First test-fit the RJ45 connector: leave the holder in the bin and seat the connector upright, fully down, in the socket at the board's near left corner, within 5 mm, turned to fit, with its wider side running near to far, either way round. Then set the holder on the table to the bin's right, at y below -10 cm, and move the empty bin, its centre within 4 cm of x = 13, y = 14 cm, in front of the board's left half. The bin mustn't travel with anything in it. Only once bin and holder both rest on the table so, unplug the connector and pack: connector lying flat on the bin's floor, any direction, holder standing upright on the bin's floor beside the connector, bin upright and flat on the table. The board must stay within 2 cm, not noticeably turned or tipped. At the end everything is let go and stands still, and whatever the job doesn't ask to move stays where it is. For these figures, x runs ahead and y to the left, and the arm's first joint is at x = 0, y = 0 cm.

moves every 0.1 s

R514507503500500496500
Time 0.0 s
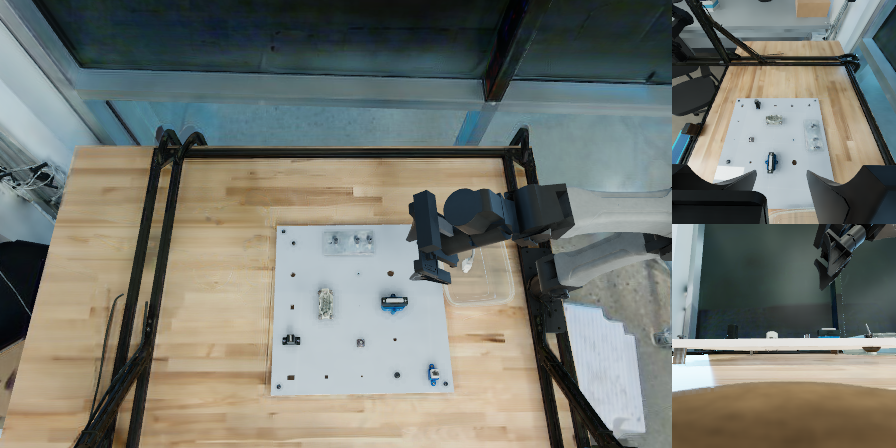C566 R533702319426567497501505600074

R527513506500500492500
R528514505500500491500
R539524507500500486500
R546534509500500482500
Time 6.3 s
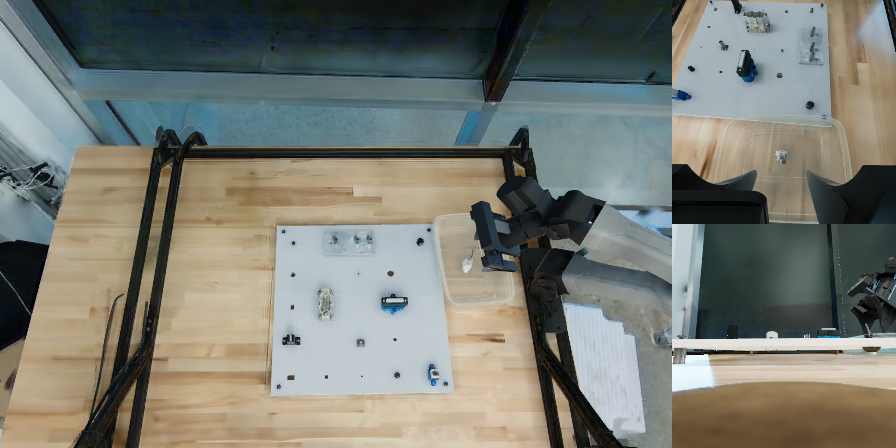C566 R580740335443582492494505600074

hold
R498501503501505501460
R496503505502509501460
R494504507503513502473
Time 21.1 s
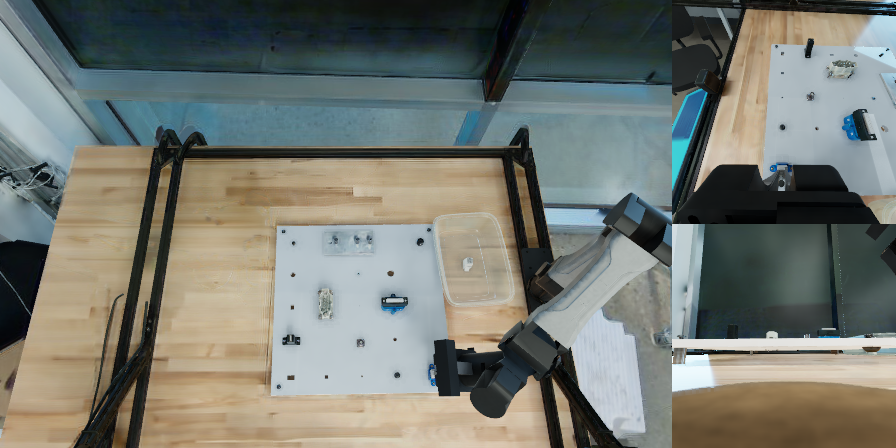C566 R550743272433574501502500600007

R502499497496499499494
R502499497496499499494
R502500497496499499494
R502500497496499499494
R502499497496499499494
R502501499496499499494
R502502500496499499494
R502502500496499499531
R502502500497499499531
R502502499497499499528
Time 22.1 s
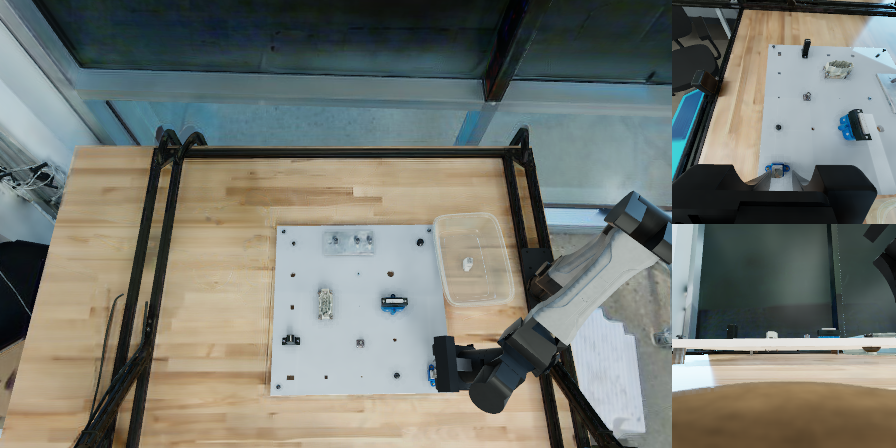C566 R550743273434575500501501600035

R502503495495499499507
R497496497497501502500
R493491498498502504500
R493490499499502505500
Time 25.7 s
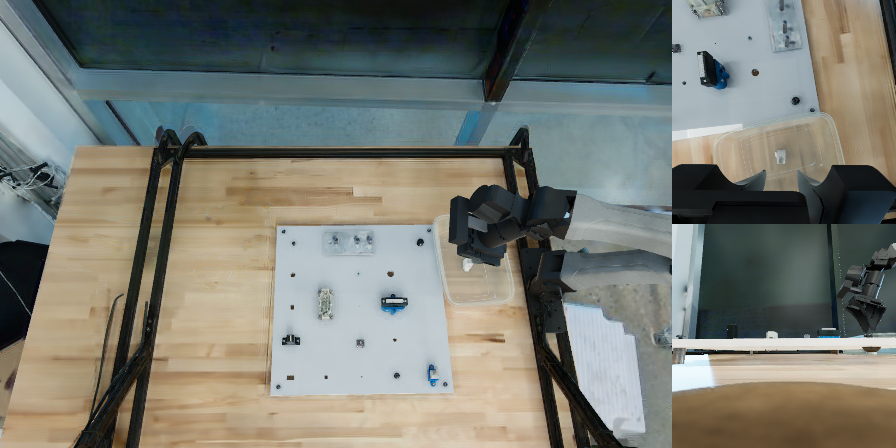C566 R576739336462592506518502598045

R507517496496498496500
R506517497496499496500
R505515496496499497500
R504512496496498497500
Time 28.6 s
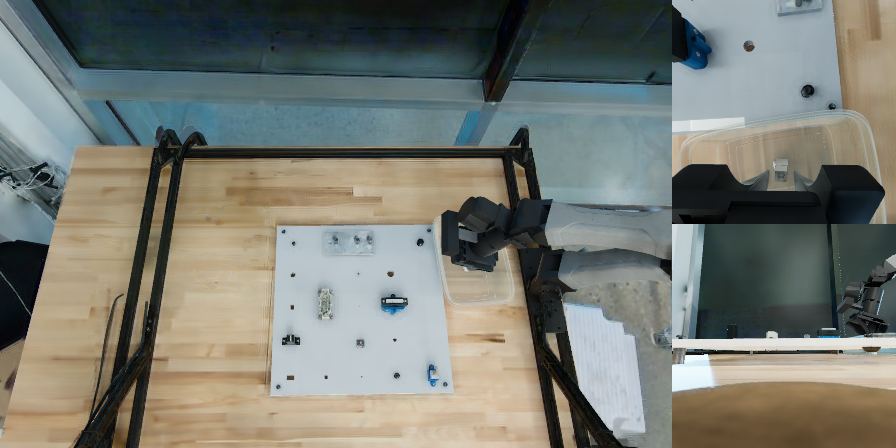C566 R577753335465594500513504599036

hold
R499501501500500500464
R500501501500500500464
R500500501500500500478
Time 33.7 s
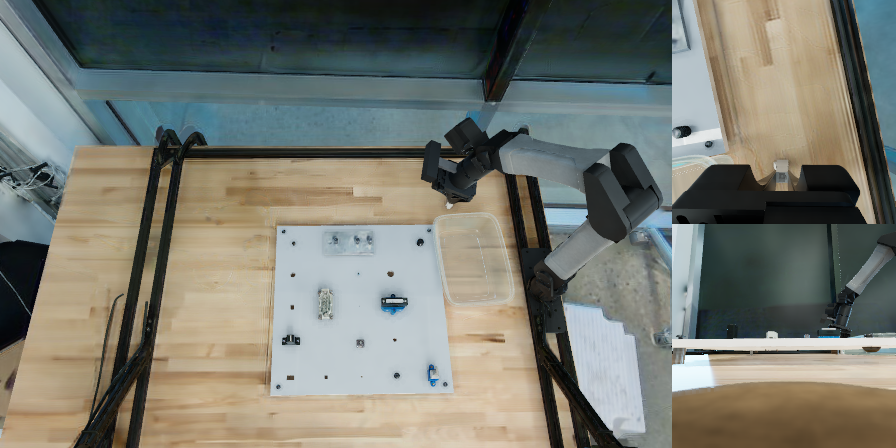C566 R571754377465594505524504597014

hold
hold
hold
hold
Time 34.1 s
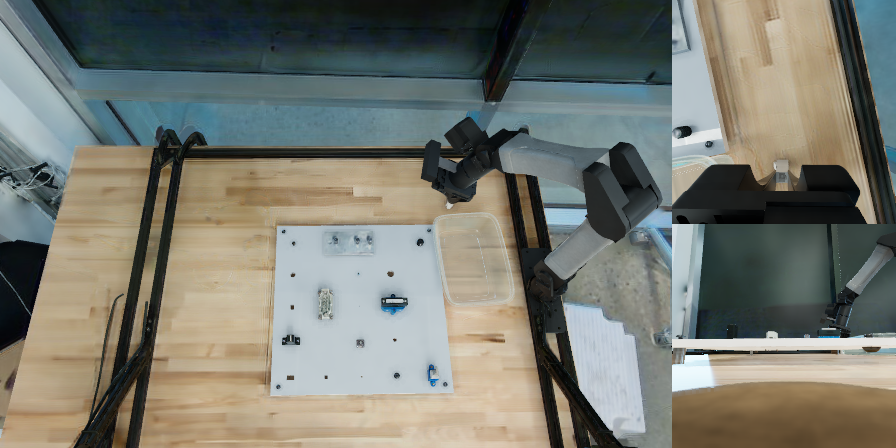C566 R571754377465594505525504597014

hold
hold
R500501500500500500523
R500501500500500500523
R500501499500500500521
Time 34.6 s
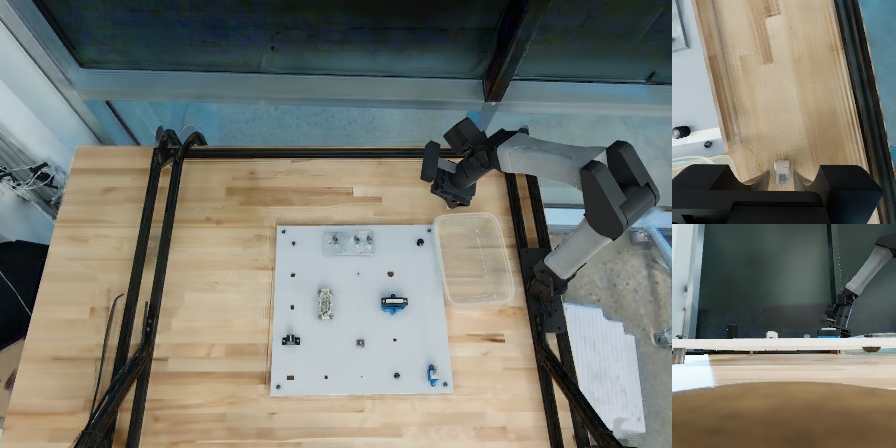C566 R571755376466594503525506597036

R499497501
R499495501
R499496501
R499496501
R499496501
R499496501
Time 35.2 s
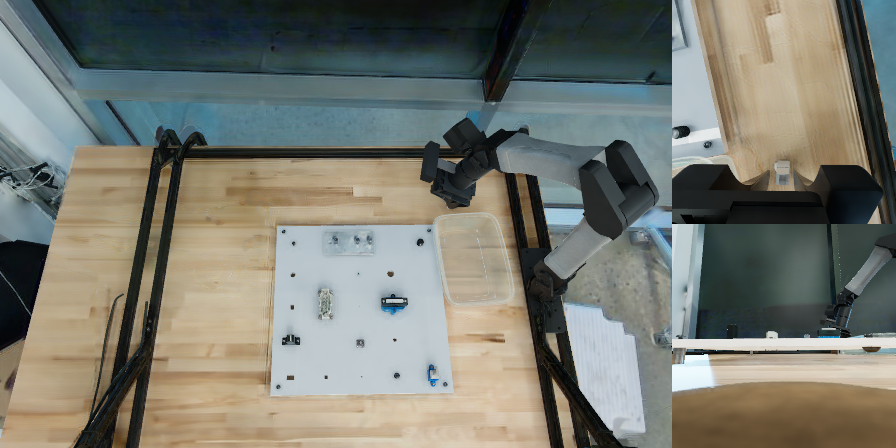C566 R571755376466594503525506597035

R499496501
R503487497499500499506
R507478492496500497506
R507467489496499498500
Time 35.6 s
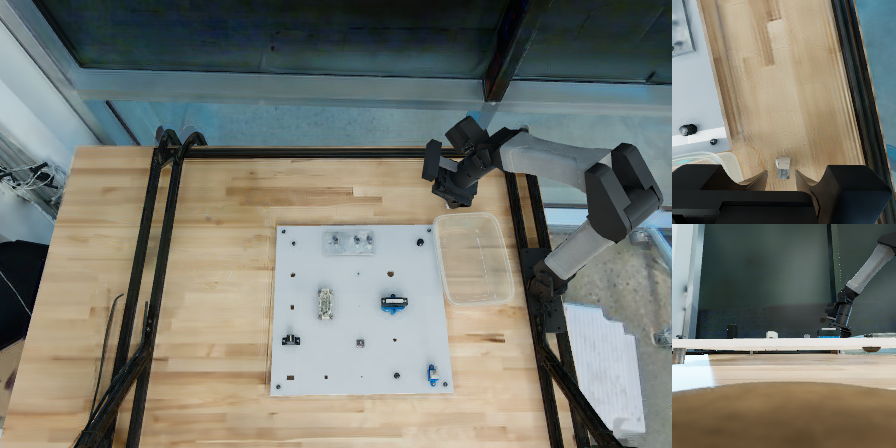C566 R571752376466594503525506597041

R505457489496498499500
R504462486492494499505
R504471483486490499505
R506482479480487497500
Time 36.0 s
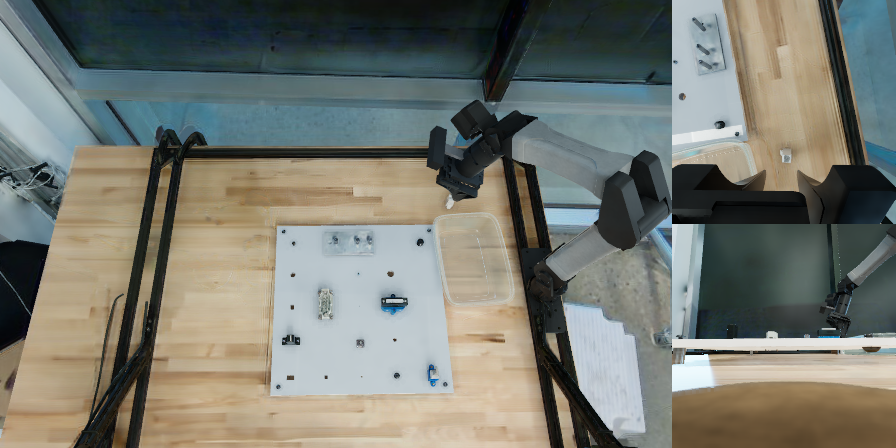C566 R570739375463593500521508597046

R510489477477486496500
R512495476475485494500
R513495474474485494500
R512493474475485495500
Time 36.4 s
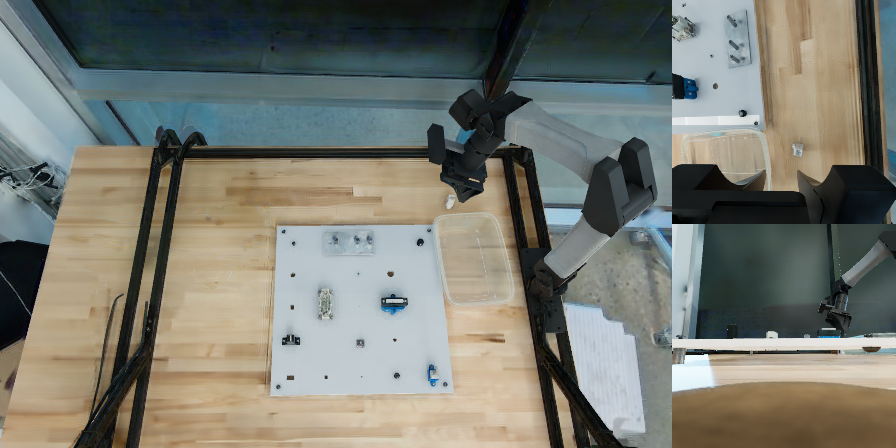C566 R571736372466592481512524596046

R511492475475485496500
R509494480477486497500
R506498486478487497500
R505503490484491498500
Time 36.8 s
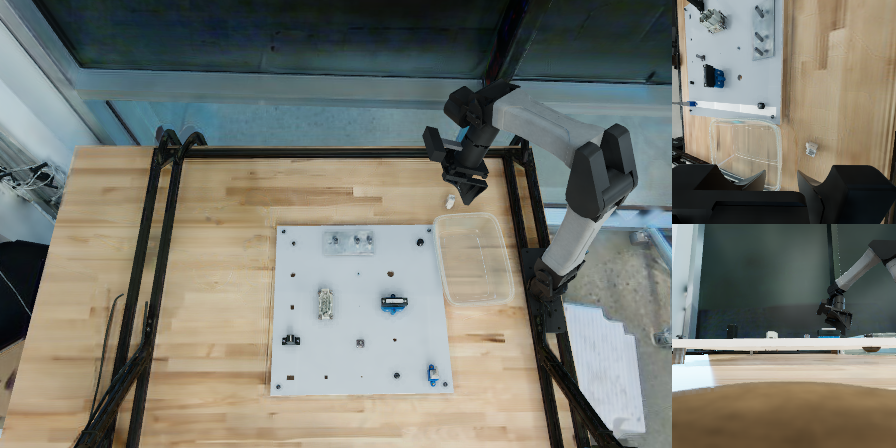C566 R573734368473587460500542591046

R505507491489494498500
R505508492493497499500
R505510493494498498500
R505513493494499498500
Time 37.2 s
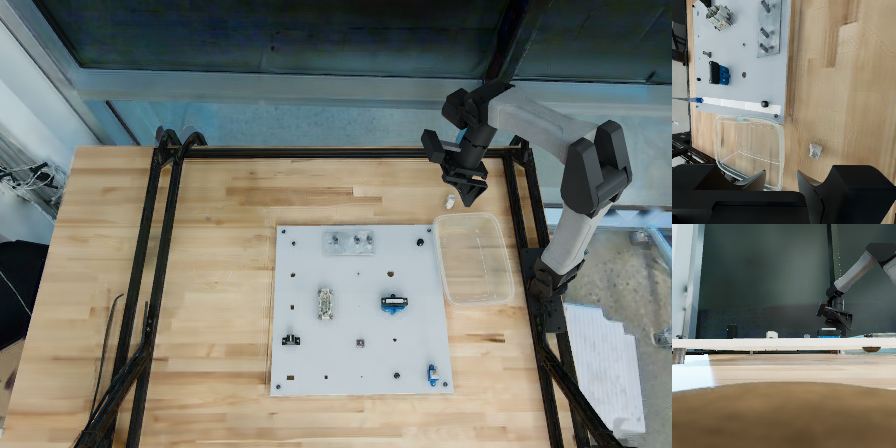C566 R573735367474586456499545589046

R504515494495499498500
R503514496496499499500
R501512499497499499500
R500509500497499500500
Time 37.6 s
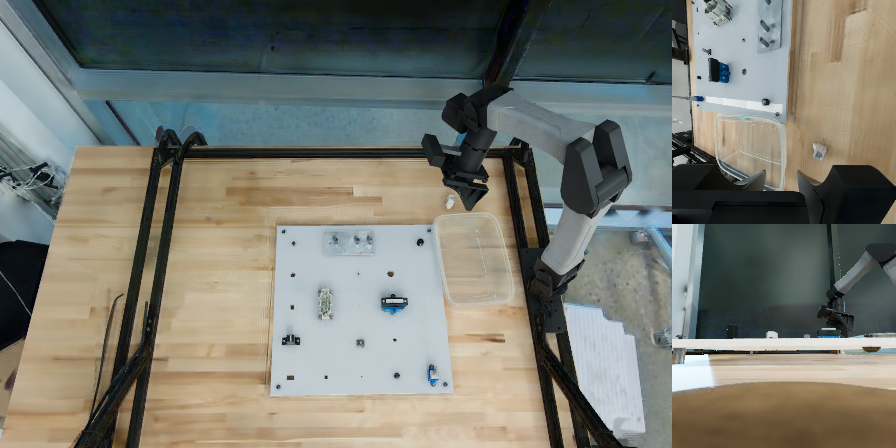C566 R574737366475585455499547588046

R500508500497499500500
R500508500497499500500
R501508500497499499500
R501507500497499499500
R501505500
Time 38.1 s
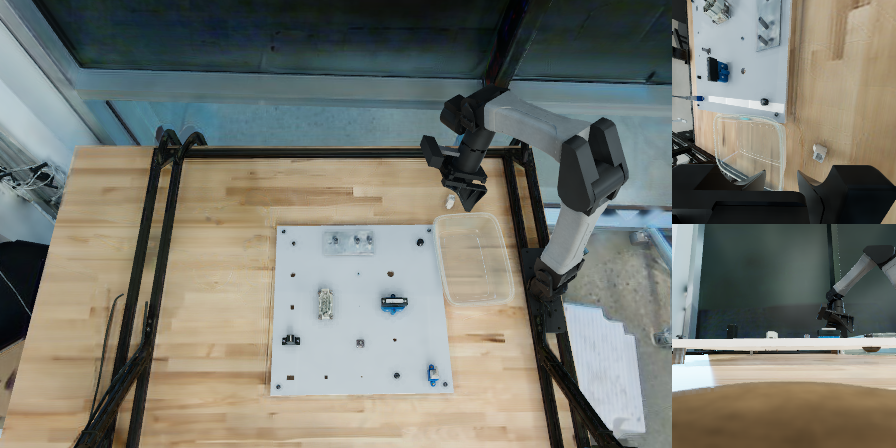C566 R574738366476585453499549587046

R500502500
hold
hold
hold
R500507499502499501500
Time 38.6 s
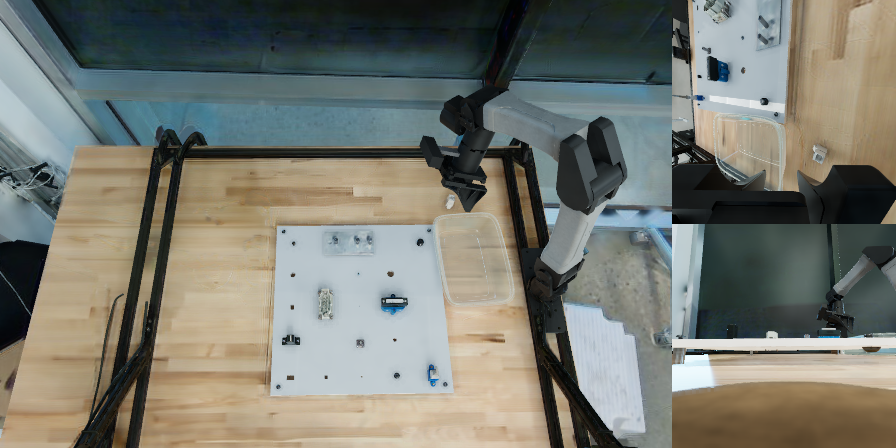C566 R574739366476584452499549587046

R500515498504499502500
R500519493503499501500
R499516493504499501500
R496508498505499502500
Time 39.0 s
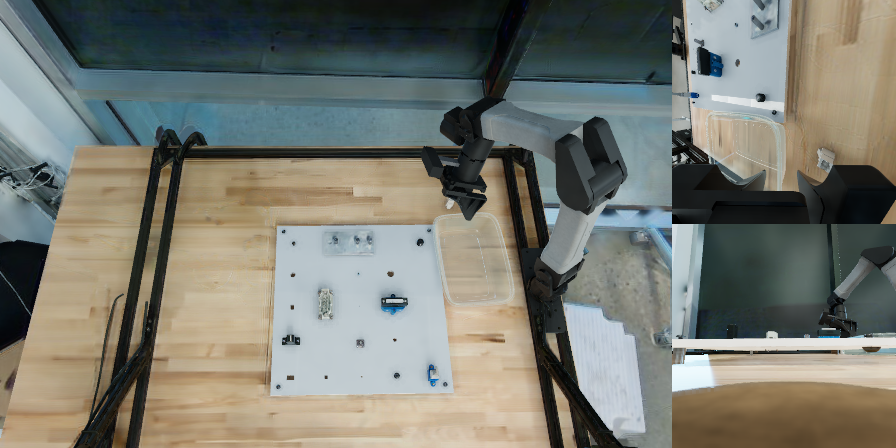C566 R576745363477584451499550586046

R494505499505499503500
R493503498505499502500
R493503496504499502500
R494502494503500501500
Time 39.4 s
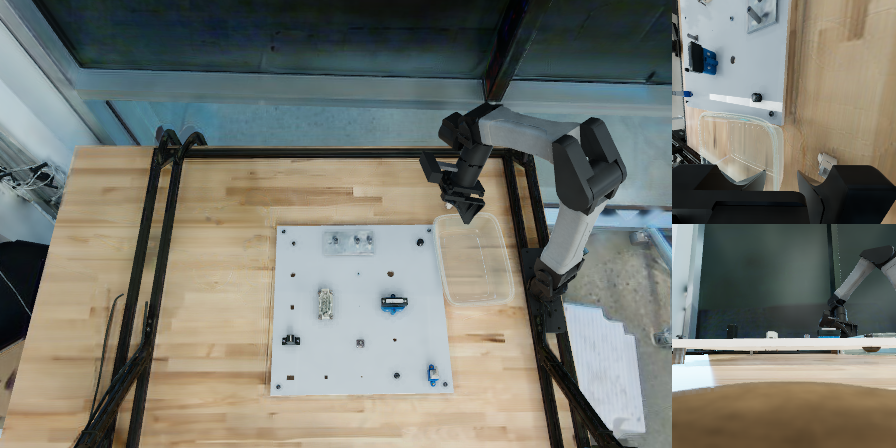C566 R575749362477584451497550587046

R495501494503500501500
R495500493
R495499493502500500500
R495497495
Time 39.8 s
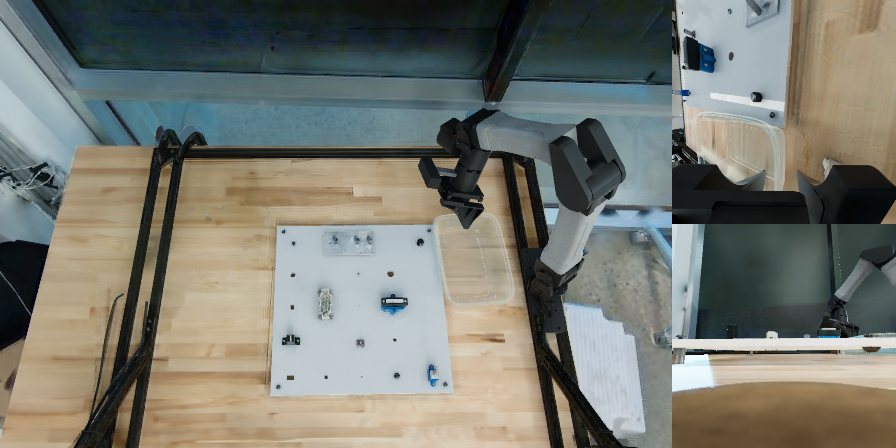C566 R575751360478584451497550586046

R495495497503501501500
R496495498503501501460
R496494498503501501460
R496493499503501501468
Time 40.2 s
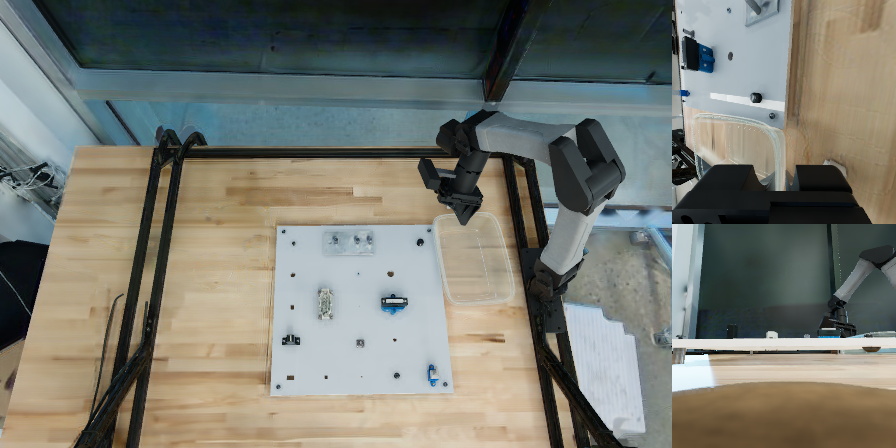C566 R575751360478584451497550587008

R496493499503501501489
R497494499502500501496
R497496500502500501496
R498498500
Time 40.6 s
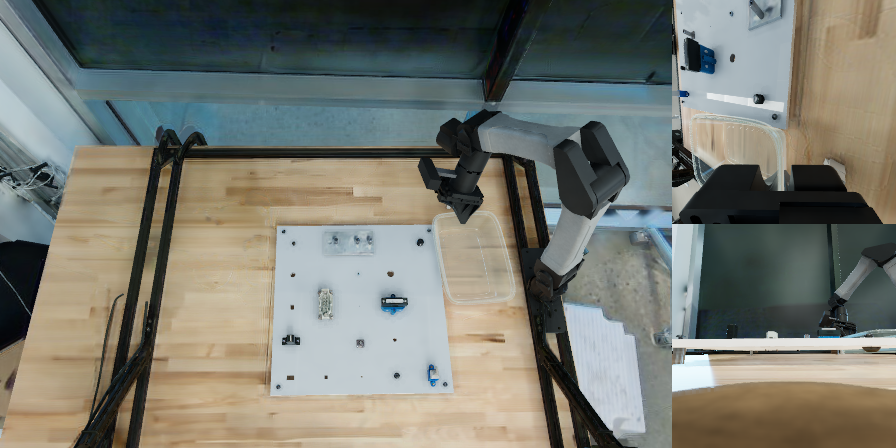C566 R575750360477585453497548588005

R498499500
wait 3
R500492498499501500496
R502484496
R502482490
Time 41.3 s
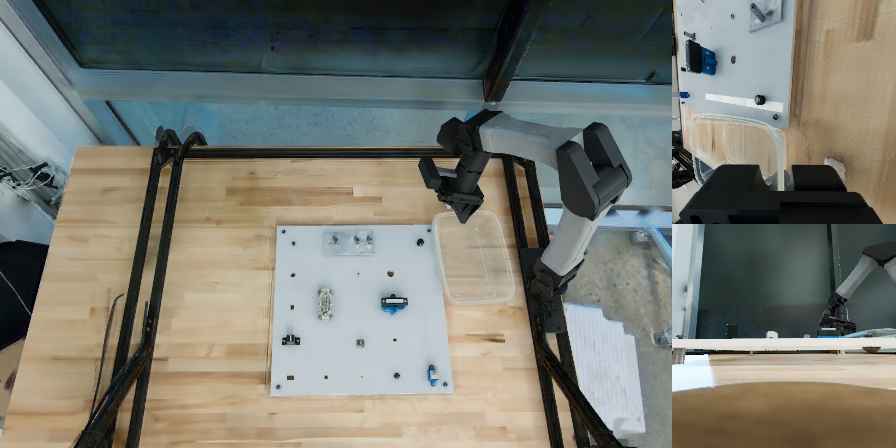C566 R575748359476586454497547588005

R503483484500502501496
R507489469
R512496457497502498496
R512501465496502497496
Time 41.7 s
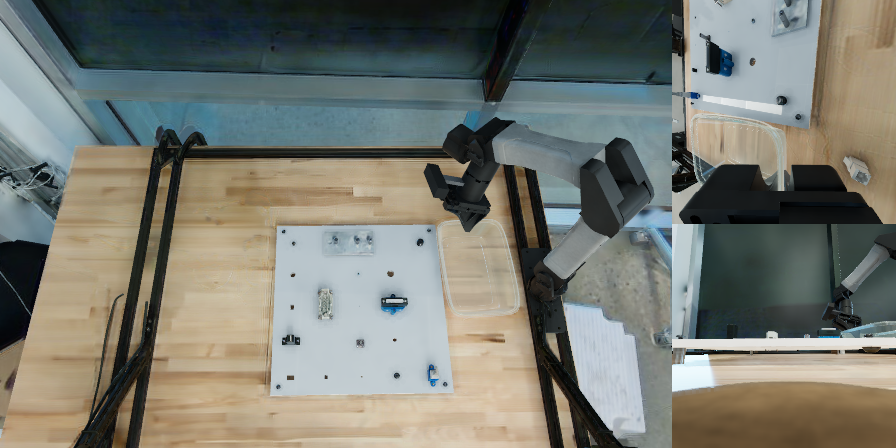C566 R575744352474586456496545589005

R511502468497503497495
R510502467498504498496
R510503469498503498496
R509502466498503498495
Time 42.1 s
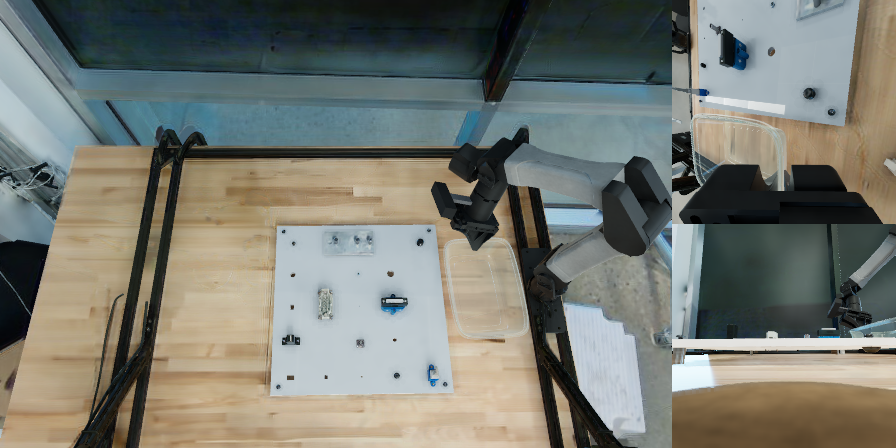C566 R578745341474585455497546589005

R509503464498504497495
R508503470498503497495
R508502467498504498495
R506503466498506498495
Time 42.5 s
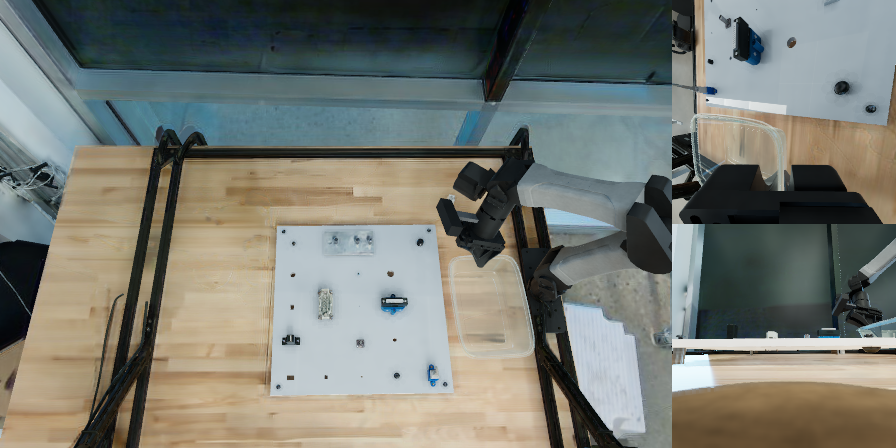C566 R580745331473585455498546589005

R506504470498505498496
R506504468498506497495
R504504470498508497495
R505505470498507497495
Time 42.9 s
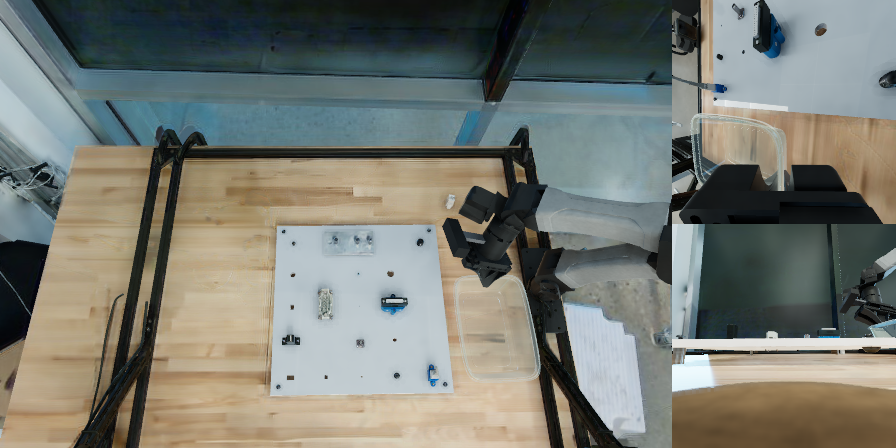C566 R582746318472585456499546589005

R505504475498507496495
R504504480498507495495
R503505483498507495495
R504505487499506496495
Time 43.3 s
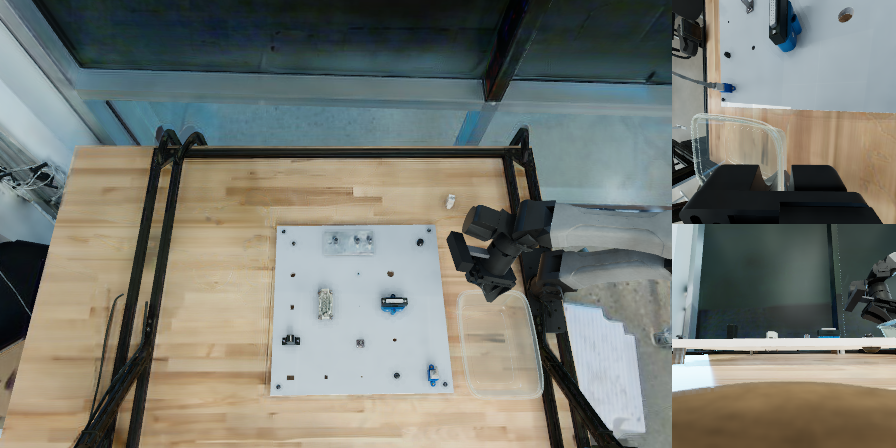C566 R583746310471584455502548588005

R503505493500506496495
R503507498501503497496
R503510500502501497495
R504511501502499498495
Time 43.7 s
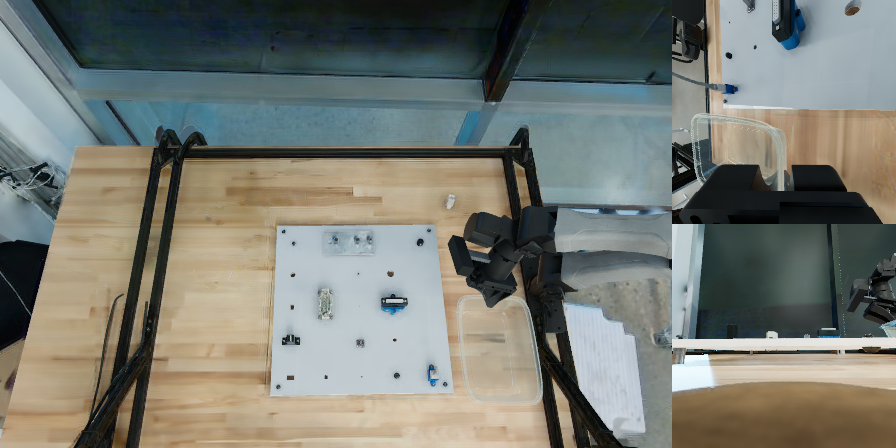C566 R583747308470584454503549587005

R506511502502499497495
R506511503502500496495
R507512503502500496495
R506510503502500496495
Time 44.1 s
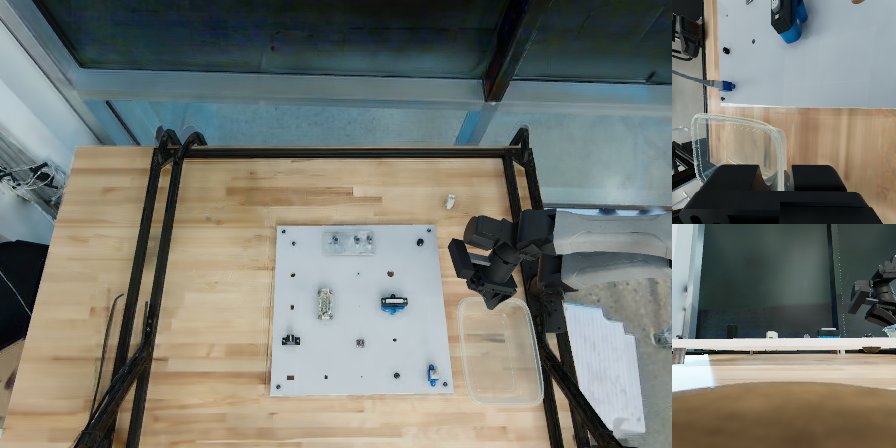C566 R584749308471584454503549587005

R506508504502500496495
R504506504502500497496
R504506504502500496495
R504506504502500496495
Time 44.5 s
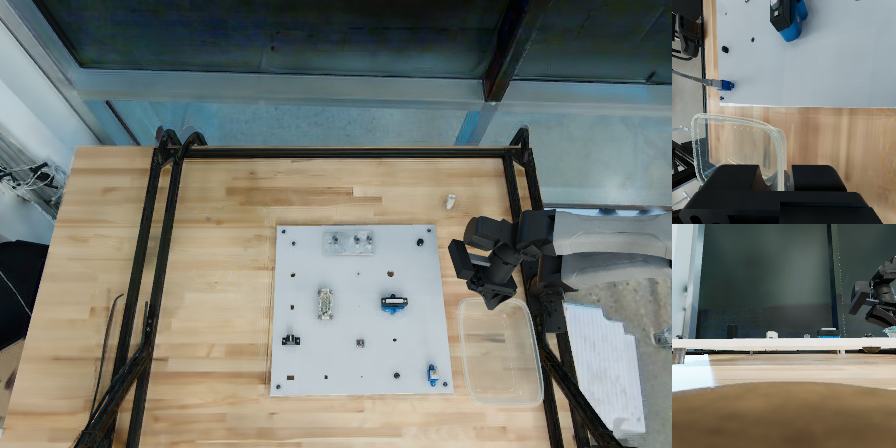C566 R584749307471584454503549587005

R505506504502500496496
R505505504502500497496
R504504504502500497495
R503503504
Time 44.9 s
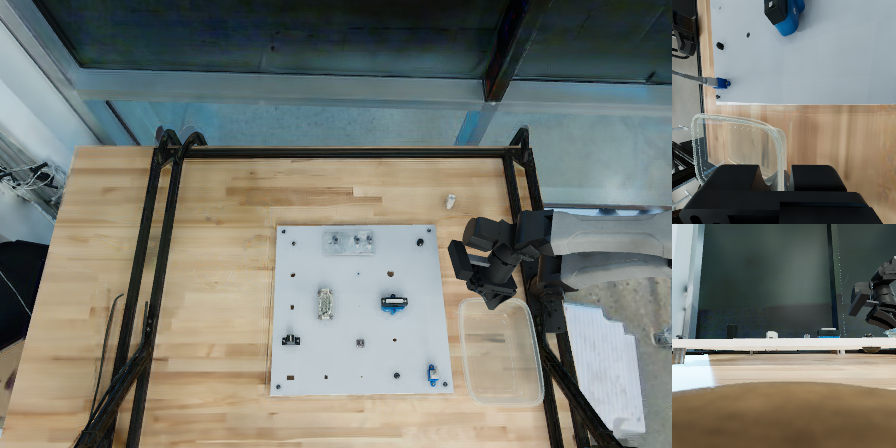C566 R585750308473585455504548588005

R502502503
R501500502
hold
hold
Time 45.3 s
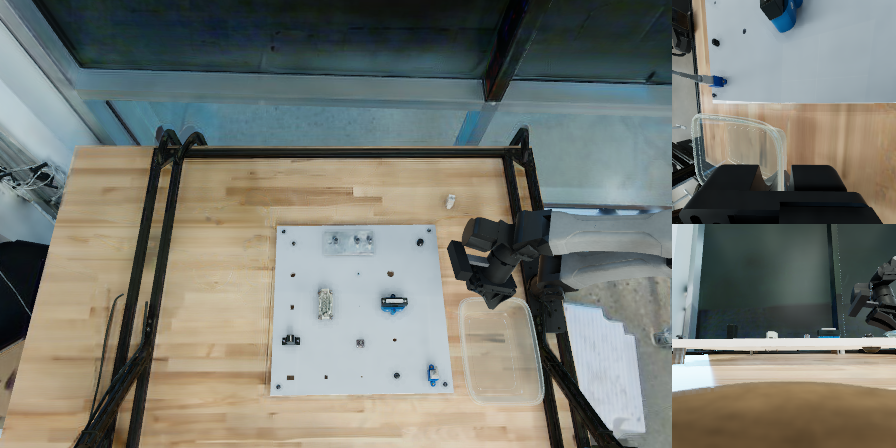C566 R585751308474586455504547588005

hold
hold
R500499500500500500538
R500499499500500500538
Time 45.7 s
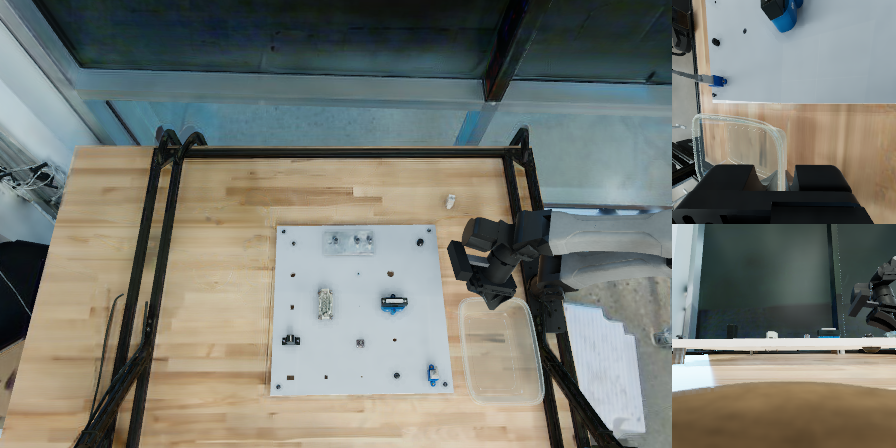C566 R585751308474586455503547588010

R500499500500500500533
R500499500499500500511
hold
hold
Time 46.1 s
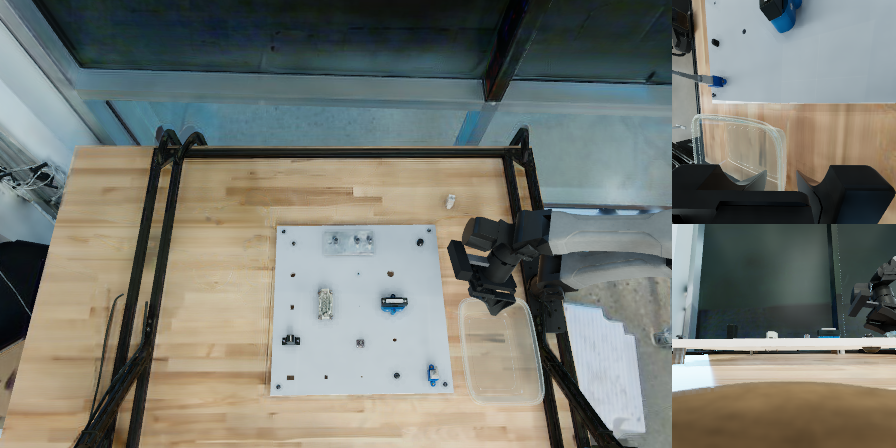C566 R585751309474586455504547588043

hold
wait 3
R507489502499499499500
R515478506499498497500
R511468509501502498500
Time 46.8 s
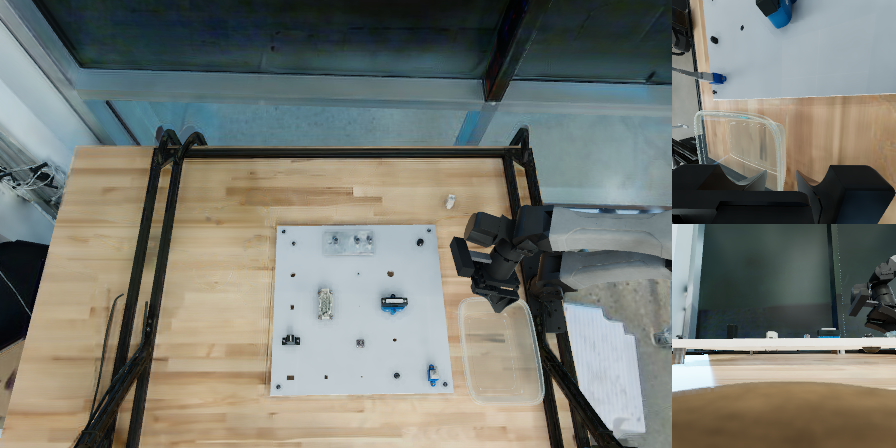C566 R587748310476586455506547588043

R504464510503505501500
R496471504506505504500
R492480499509504506500
R488486497511505508500
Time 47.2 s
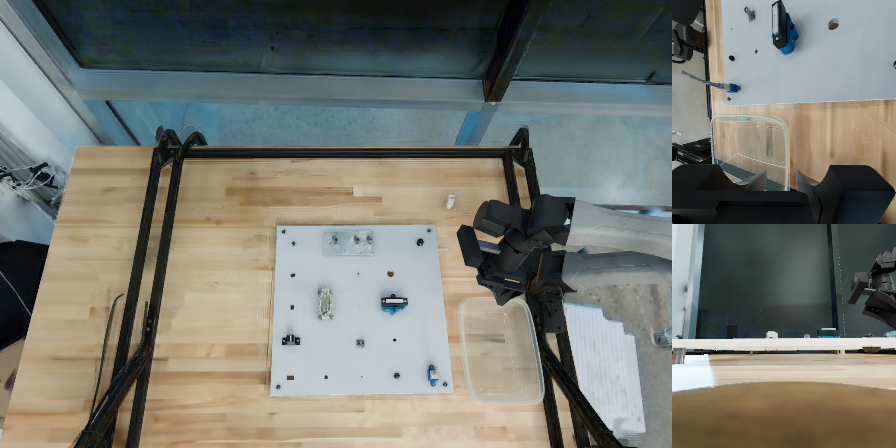C566 R585739312470586459506545589043

R484487497512506509500
R474483492513510513500
R465479486514511517500
R466480487511512516500
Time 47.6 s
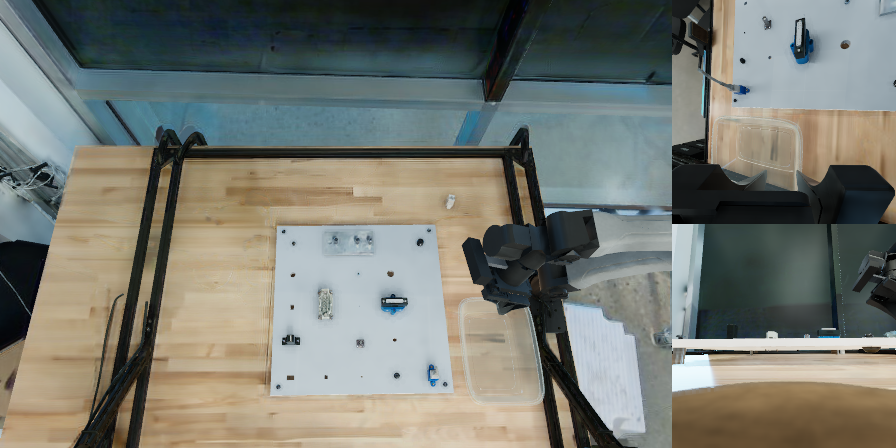C566 R583735305464588468498534594043

R464480488509515520500
R463481487507517523500
R462479479507515527500
R460478476506515528500
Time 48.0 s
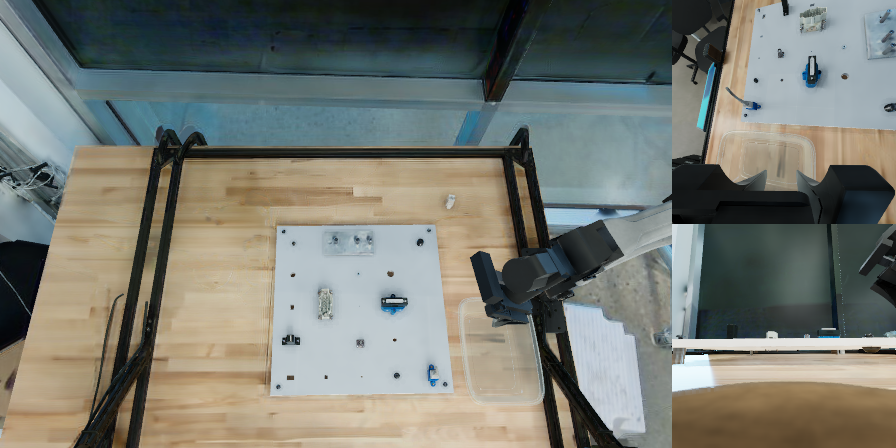C566 R577732298449583477496525597043

R459480475505517529500
R459480475504517529500
R460482476504516530500
R462485477505515529500
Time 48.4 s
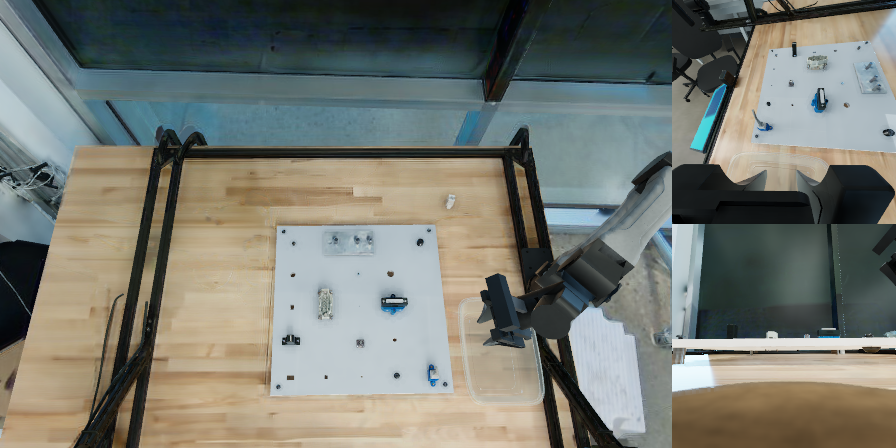C566 R571728289432571484495517598043

R464489477505513529500
R467494475504512528500
R470500476502510528500
R474502477500508526500
